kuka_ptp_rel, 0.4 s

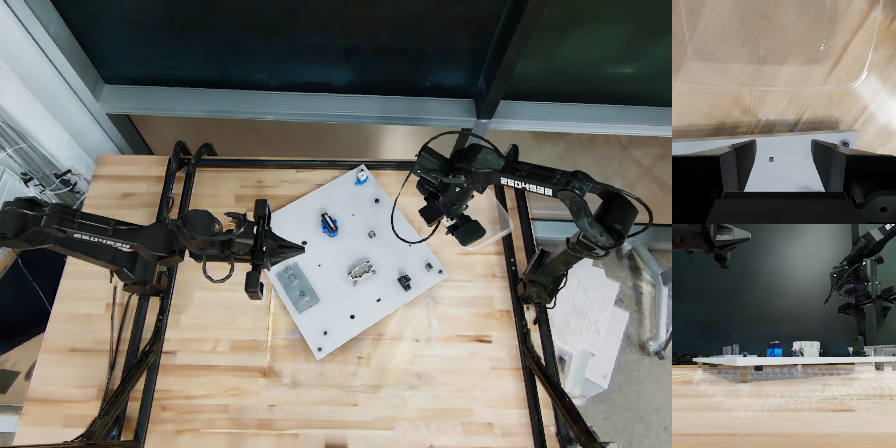R joints -35 90 64 -65 -4 -66, 220 -141 112, 3 7 -100, -52 85 4, 47. Camera 470 308 1050, 1 -43 -90, -100 -2 1

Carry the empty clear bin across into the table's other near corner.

PTP_REL {A1 -10.07, A2 6.30, A3 6.86, A4 -2.62, A5 -1.81, A6 -9.41}
GRIP(47.6)
